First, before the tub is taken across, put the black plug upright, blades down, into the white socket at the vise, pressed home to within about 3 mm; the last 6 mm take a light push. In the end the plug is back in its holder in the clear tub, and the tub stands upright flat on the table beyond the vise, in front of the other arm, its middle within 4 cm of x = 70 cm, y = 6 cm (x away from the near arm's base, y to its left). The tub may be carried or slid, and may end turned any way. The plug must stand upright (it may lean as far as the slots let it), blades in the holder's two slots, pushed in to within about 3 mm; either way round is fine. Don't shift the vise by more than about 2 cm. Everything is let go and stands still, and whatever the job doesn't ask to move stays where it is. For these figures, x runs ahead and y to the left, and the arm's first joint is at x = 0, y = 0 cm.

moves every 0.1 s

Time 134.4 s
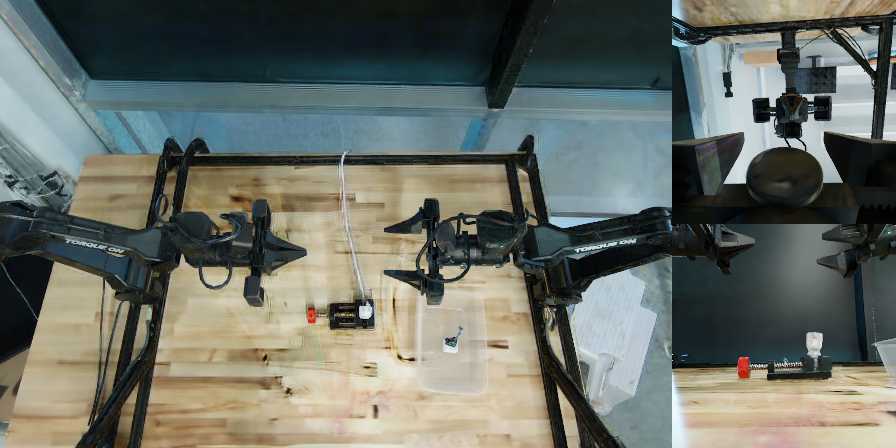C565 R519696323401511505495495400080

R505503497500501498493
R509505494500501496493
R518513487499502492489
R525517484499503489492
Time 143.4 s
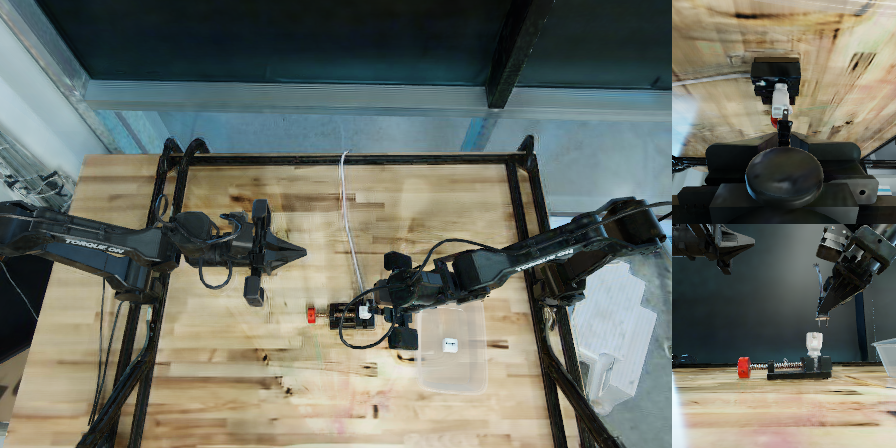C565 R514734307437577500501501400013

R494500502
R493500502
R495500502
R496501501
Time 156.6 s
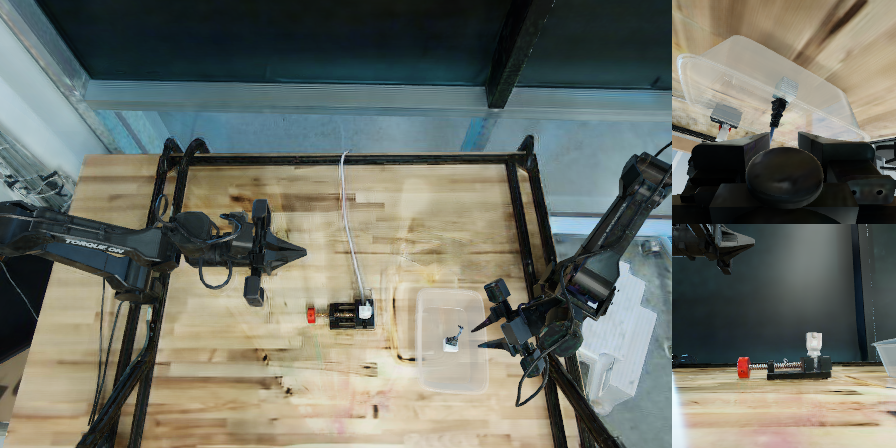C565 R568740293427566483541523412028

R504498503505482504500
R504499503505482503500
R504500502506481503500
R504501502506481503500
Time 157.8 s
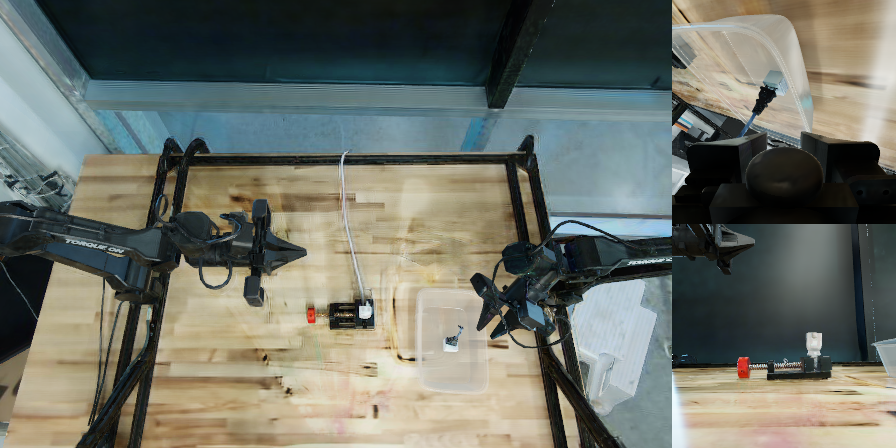C565 R572740295446563445584544468033

R505502502505482503500
R504502503504484503500
R503501502504486503500
R503501501503490502500
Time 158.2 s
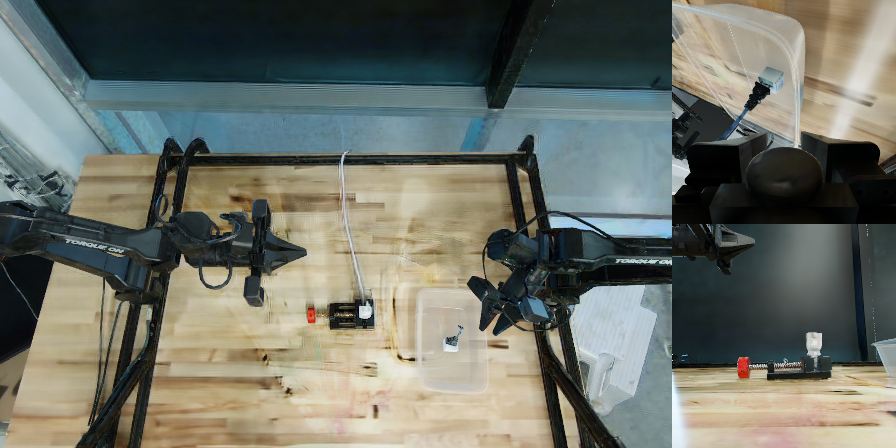C565 R574740296456565438587548489033

R502501501502493501500
R501501501501497500500
hold
hold
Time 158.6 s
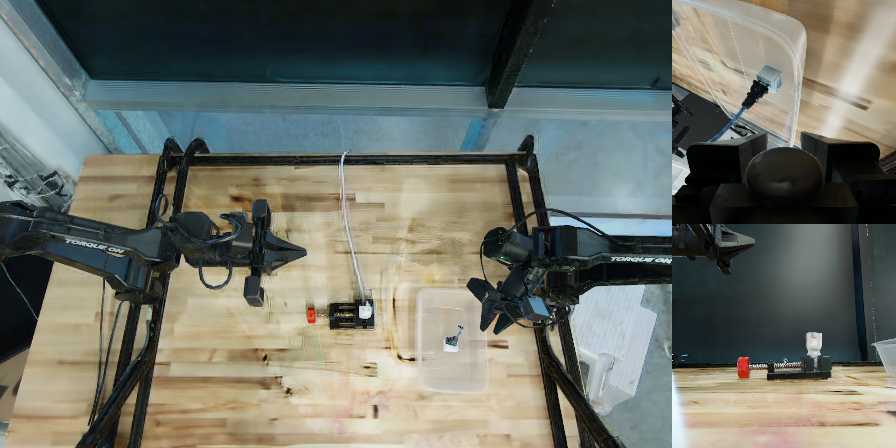C565 R574741296458566437587549493033

hold
R500503499
R499506500
R498512499
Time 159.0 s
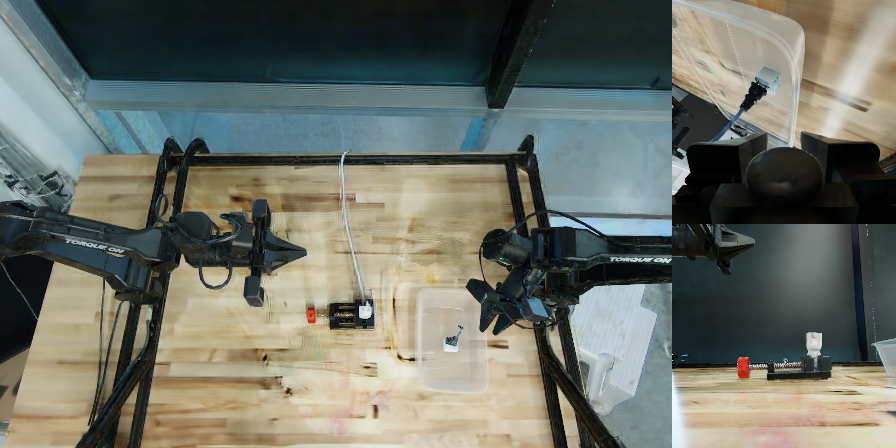C565 R574742296458566437587549493033

R497514499
R498512499
R498509500
R498508499
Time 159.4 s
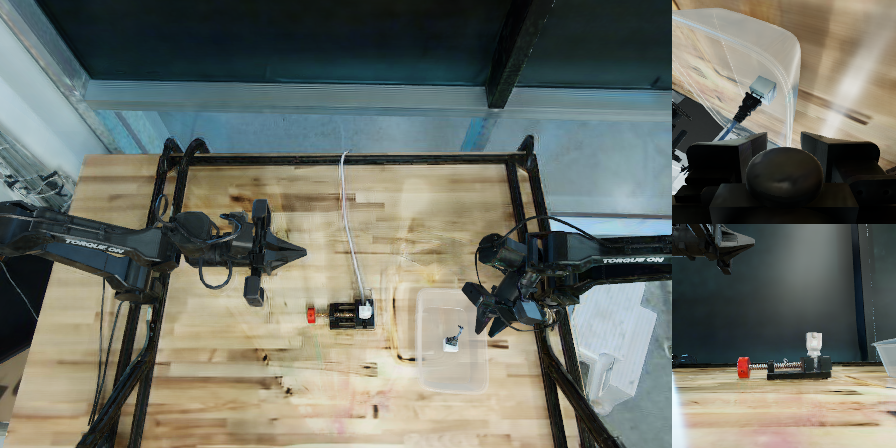C565 R573747296458566437587549494033

R498507499
R499506499
R499506499
R499506499
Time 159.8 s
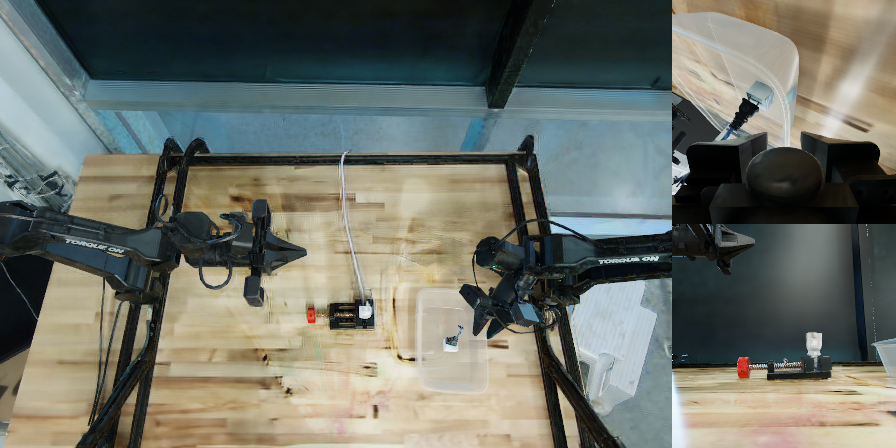C565 R572749295458566437587549493033

R498505499
R499503500500500500466
R500501500500500500466
R500500500500500500479
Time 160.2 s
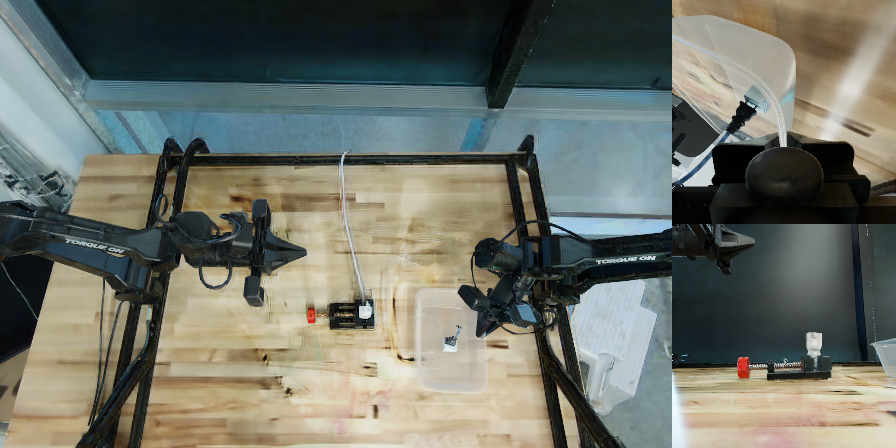C565 R572750295458566437587549493005

hold
hold
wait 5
R500497500
R500494500
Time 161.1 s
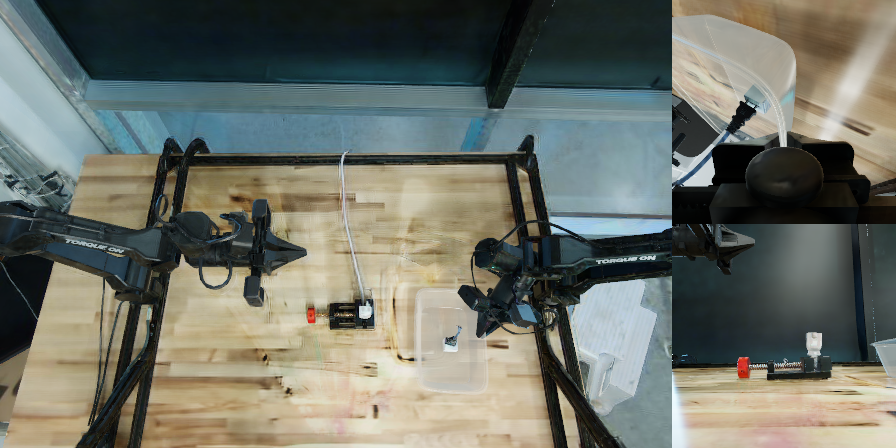C565 R572749295459566437587548493005

R499488498
R498484495
R492479488500503500496
R488476483500506500496
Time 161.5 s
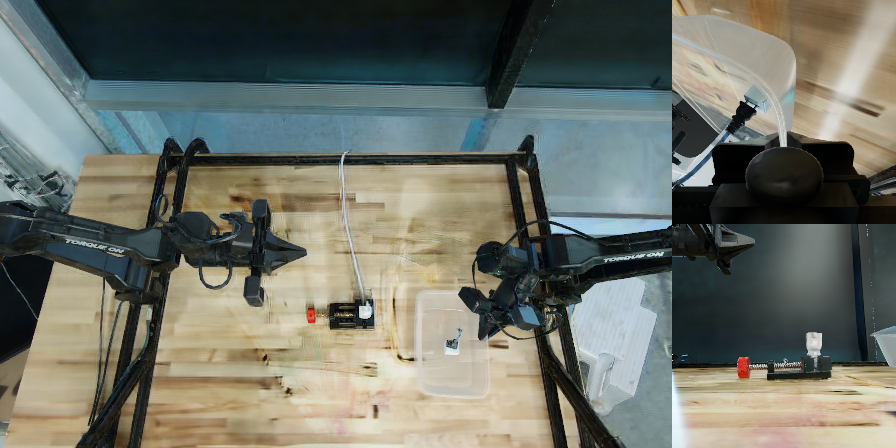C565 R570744292459567438588546492005

R481479478499508501496
R477483476499509501496
R479488478500508500496
R477493480500508500496
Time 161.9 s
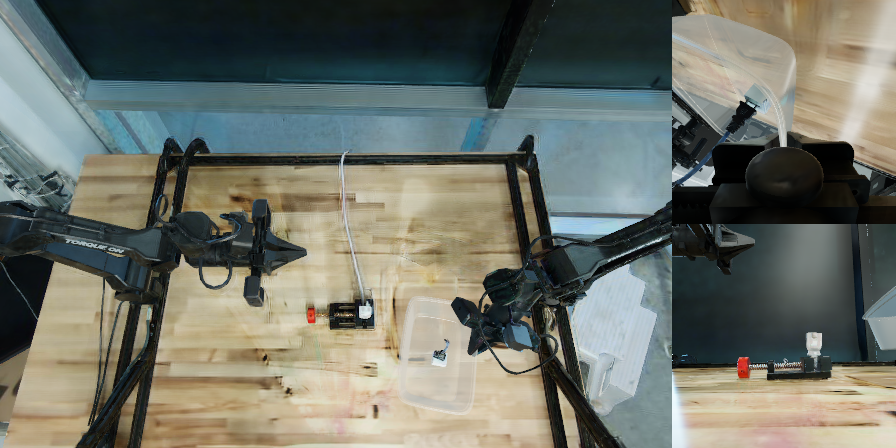C565 R562738284452567444586547482005

R473495481500508500496
R469494479500509501496
R468496481500510500496
R467498483500510500496
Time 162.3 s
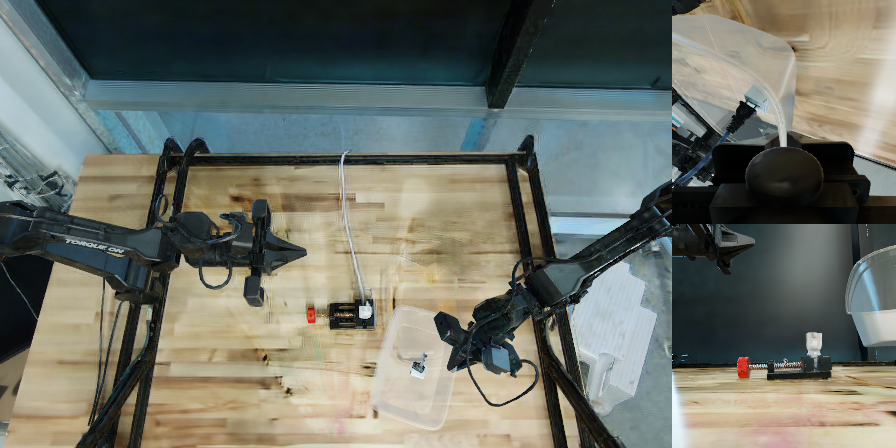C565 R550737276445568452583548472005

R465497484500510500496
R478498490500506500496
R478498491499506501496
R471500490500507500496
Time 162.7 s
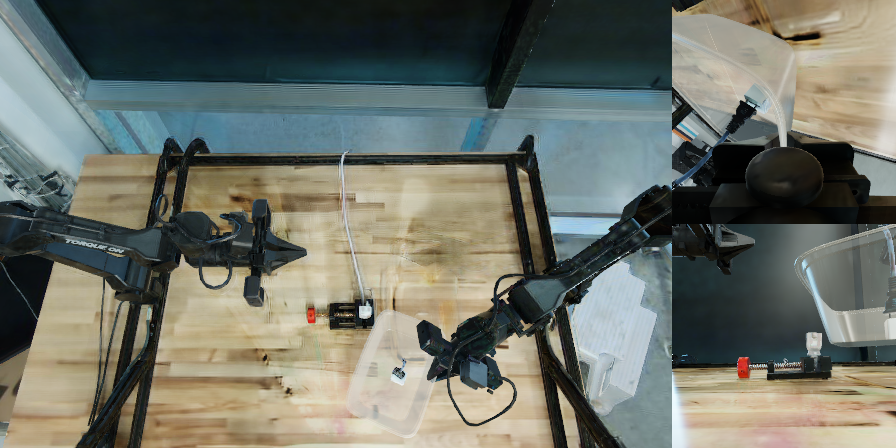C565 R540737272441568457580548465005

R464497487500509500496
R478498493500506500496
R478498494500506501496
R471500493500507500496
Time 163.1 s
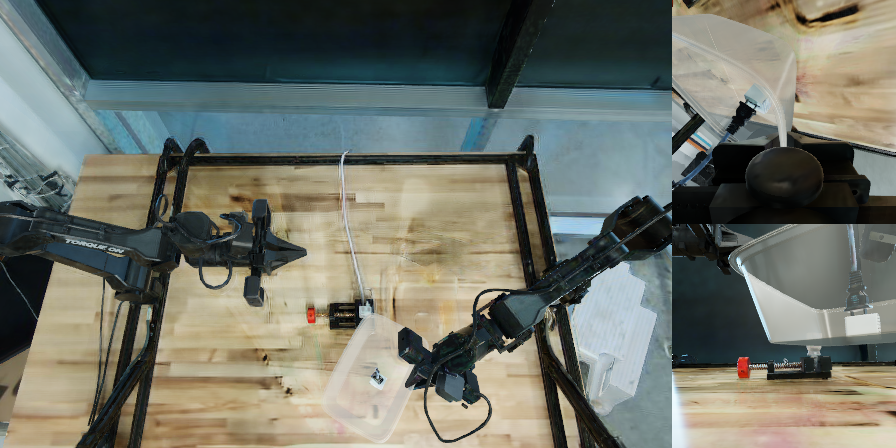C565 R529737269437568464577548457005

R462497491500509501496
R477498495499506500496
R477499497500506500496
R470500496500508500496
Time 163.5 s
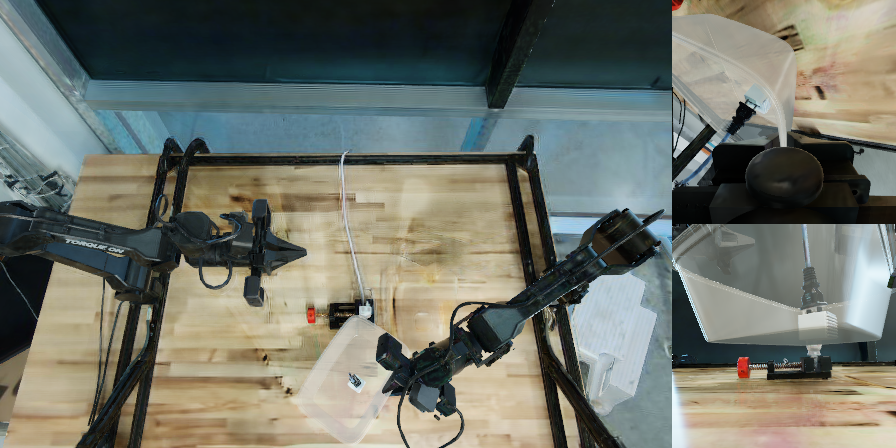C565 R517737266433568470572548450005

R462497494500510500496
R476498497500506500496
R477499498500506500496
R470499499500508500496
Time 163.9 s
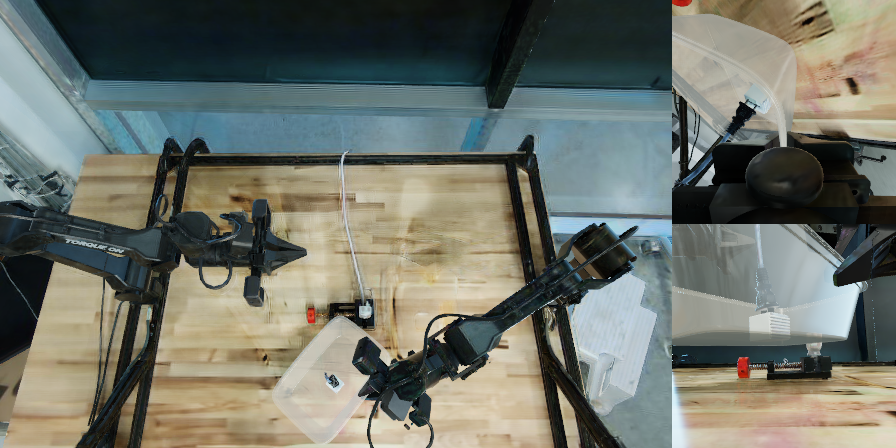C565 R506737265431569478566549443005

R462498499500509501496
R476498500500506501496
R477499501500506500496
R470499502500508500496
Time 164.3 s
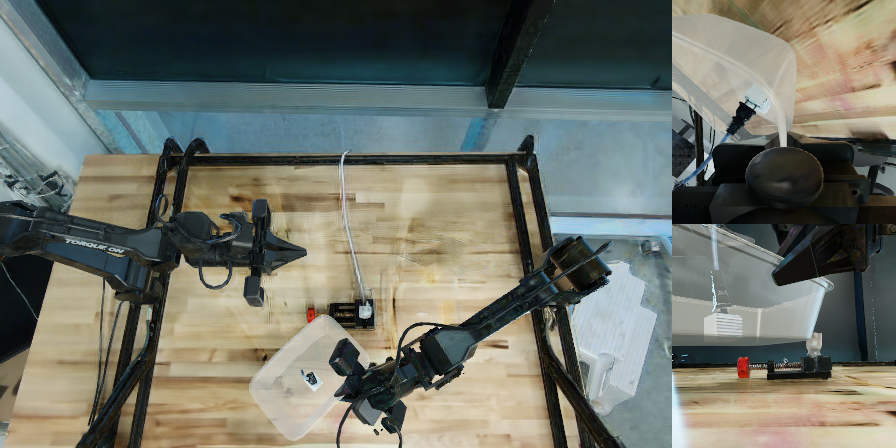C565 R494737265429568485560549437005

R462498503500509500496
R477498502500506500496
R478499504499506500496
R470499507500508500496
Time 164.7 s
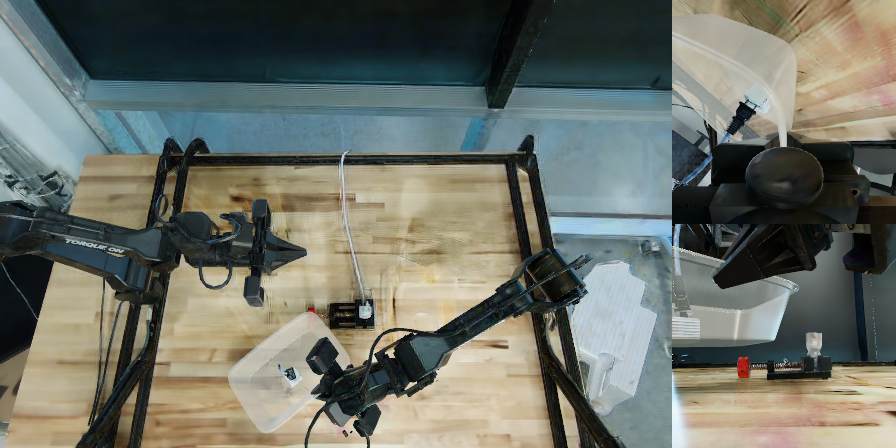C565 R483738267428569492554549431005

R463498509500509500496
R478498506500506501496
R479500509500506501496
R473501513500507500496
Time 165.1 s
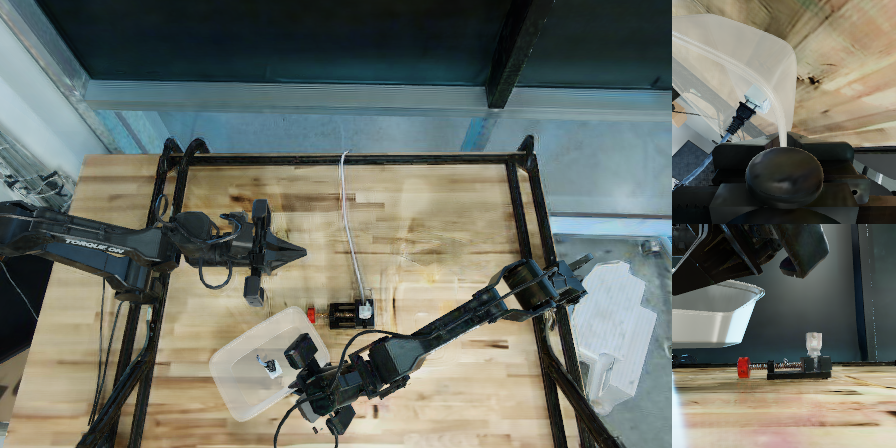C565 R472738270427568500547550427005

R468499517500508500496
R471502521500507500496
R473507523500505500496
R479508519500503500496
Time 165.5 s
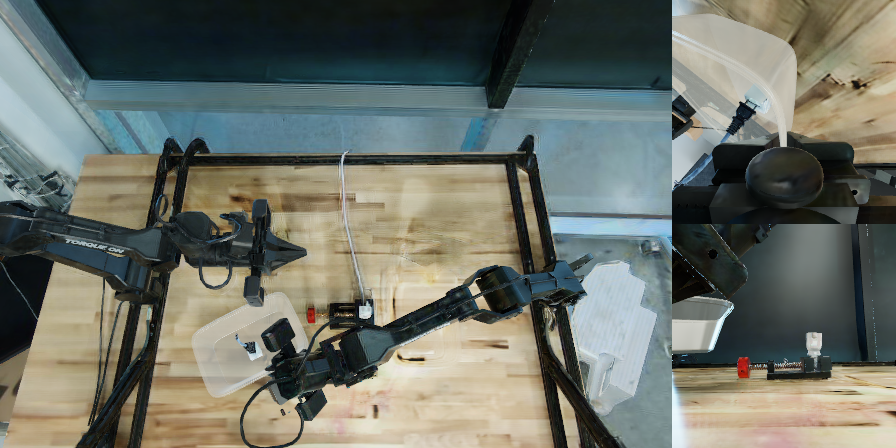C565 R461740279427568507540550423005

R484510522
R488511521
R491512519
R494512515
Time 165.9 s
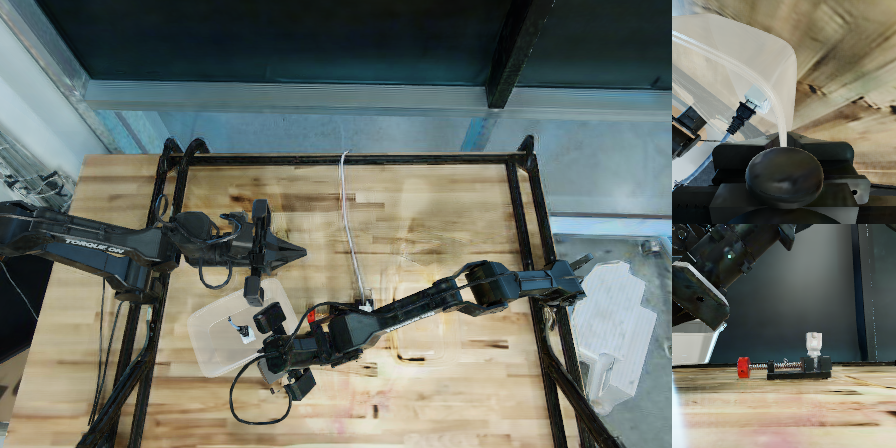C565 R456745287427568507539549422005

R497511511
R498510509
R498508509
R498504505
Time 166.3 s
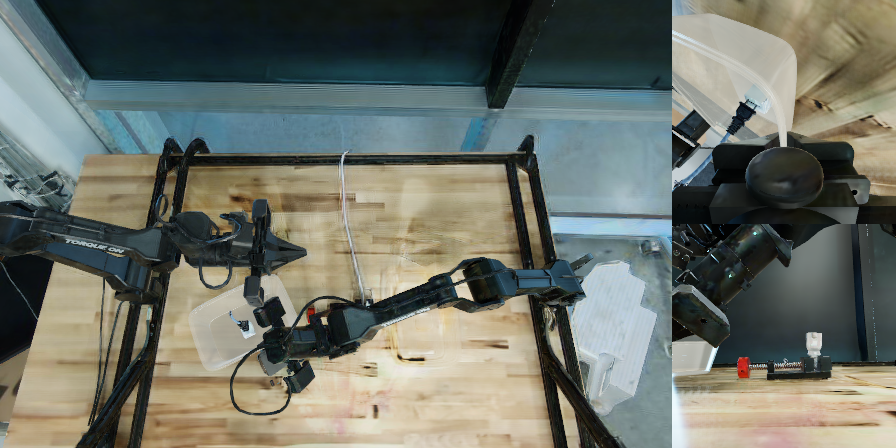C565 R456748291428569507539549422005

R499504503
R500505503
R499505504
R499505503
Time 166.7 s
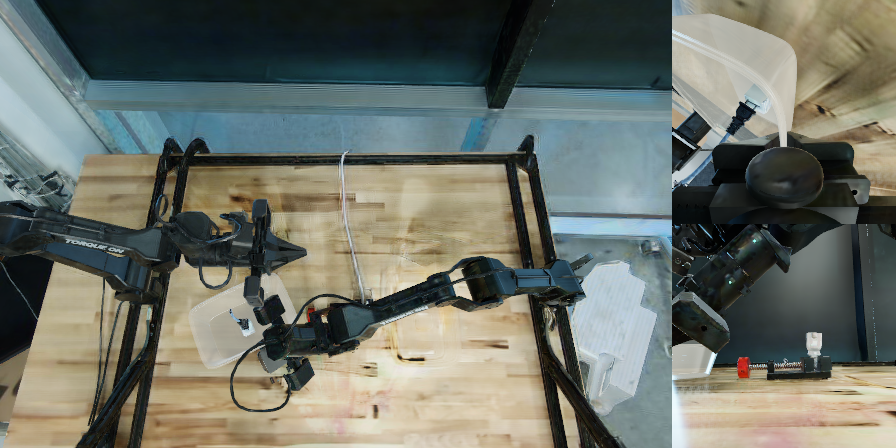C565 R455749292427568507539549422005

R500504503
R501505501
R501507501
R500504501
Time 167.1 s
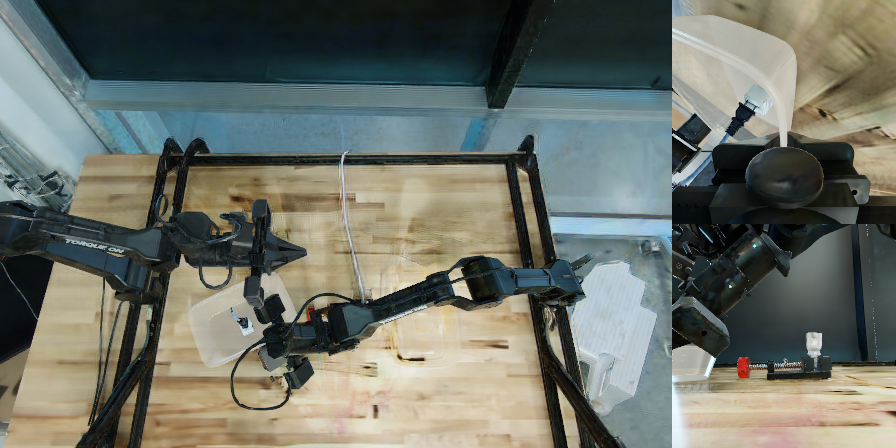C565 R455750293427568507539550422005

R501504501
R501503500
R501503500
R501503500
R501502500
hold
R500502500
R500502500
hold
R500501500500501500526
R500501500500501500526
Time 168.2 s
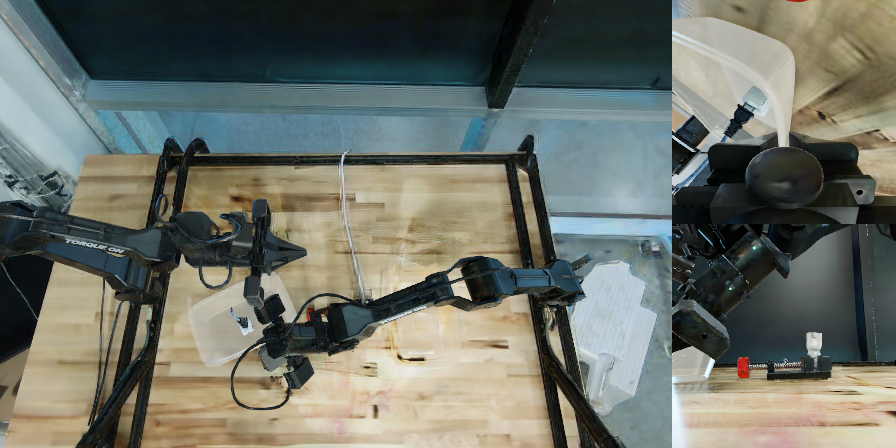C565 R455752293428569507539549422019

R500501500500500500520
R500496500
R499496500
hold
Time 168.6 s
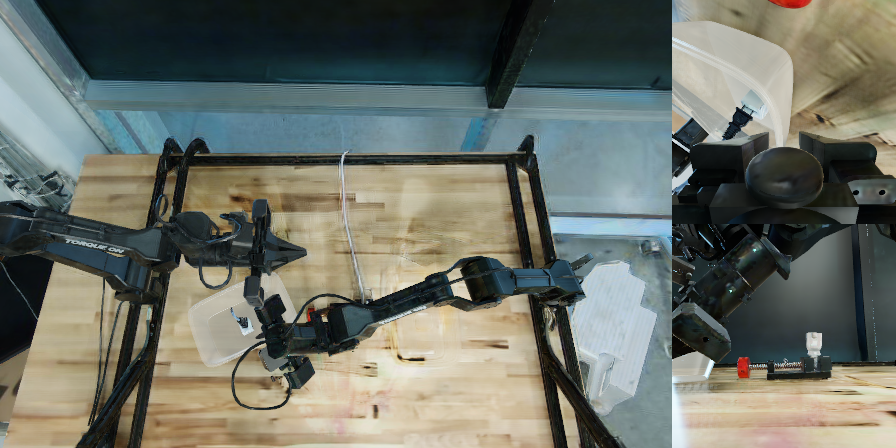C565 R455752293427568507539549422030

hold
R503497500
R505496500
R511491499
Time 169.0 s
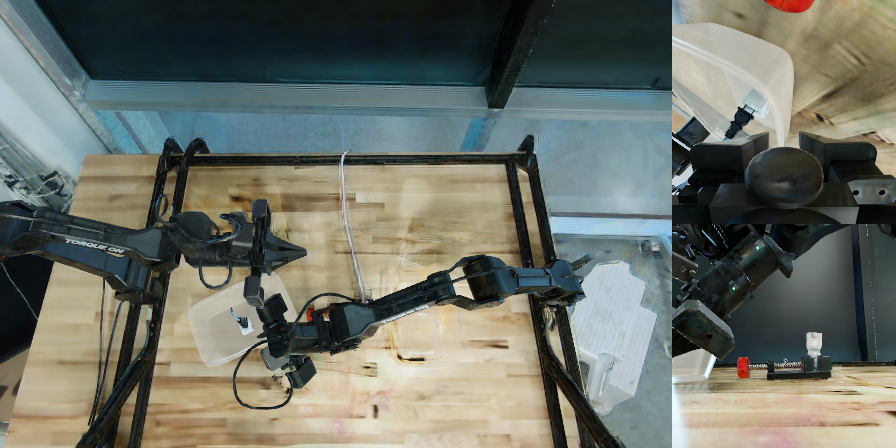C565 R457751293427569507539549422030

R515486499
R520483499
R522481498
R521482498
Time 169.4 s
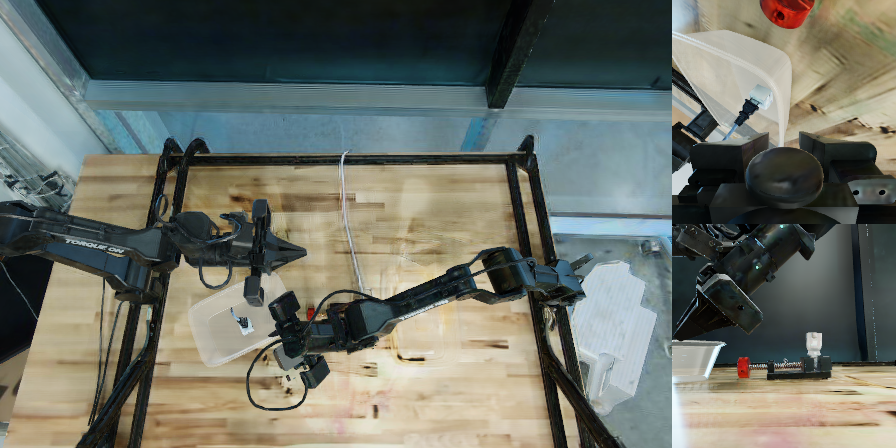C565 R464743292427568507539550423030

R519484498
R513489500
R509493500
R504497500
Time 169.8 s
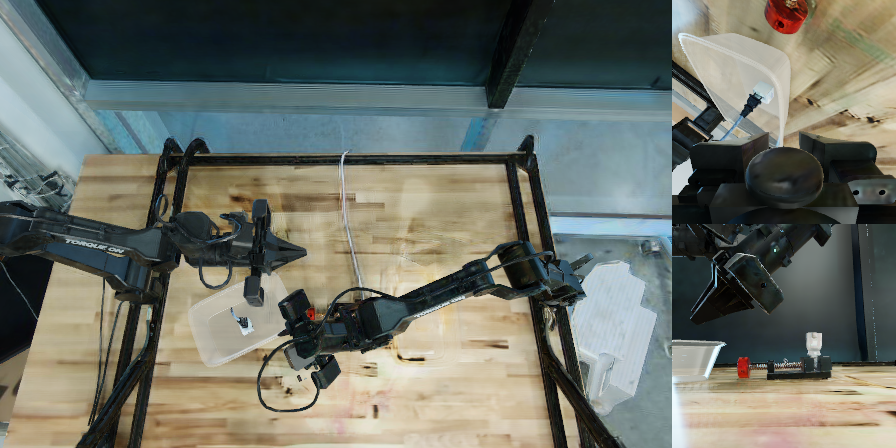C565 R469739292427568507539550423030

hold
hold
hold
hold
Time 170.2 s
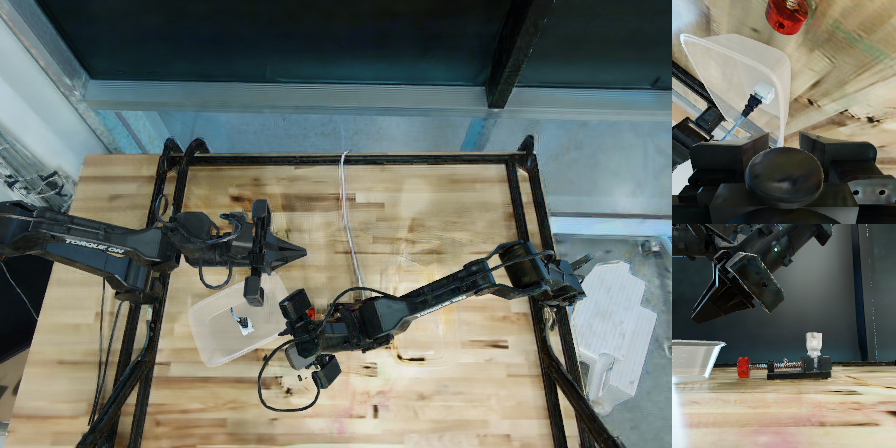C565 R469739292427568507539550423030

hold
hold
hold
hold
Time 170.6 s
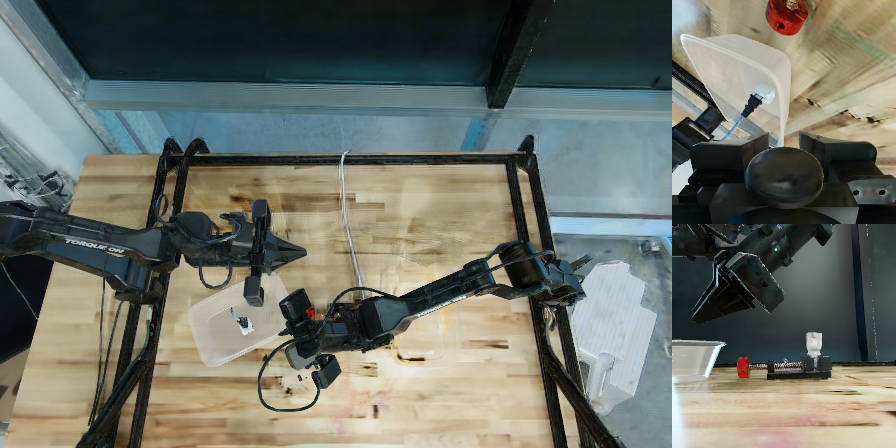C565 R469739292427568507539550423030

hold
hold
hold
hold
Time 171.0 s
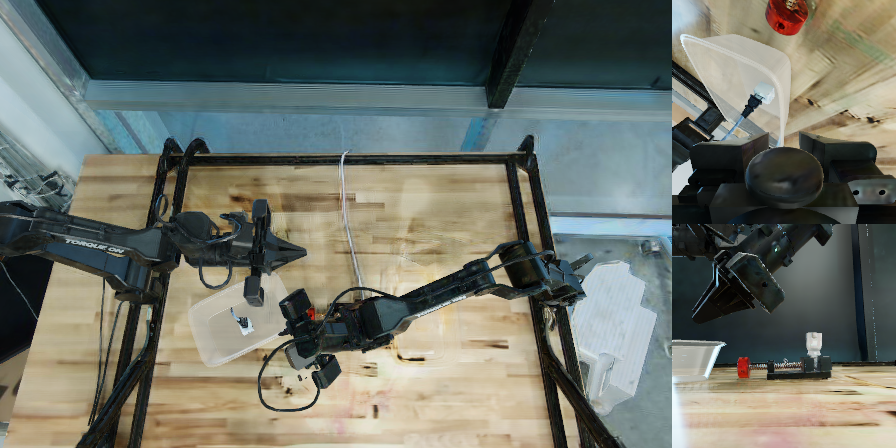C565 R469739292427568507539550422030

done
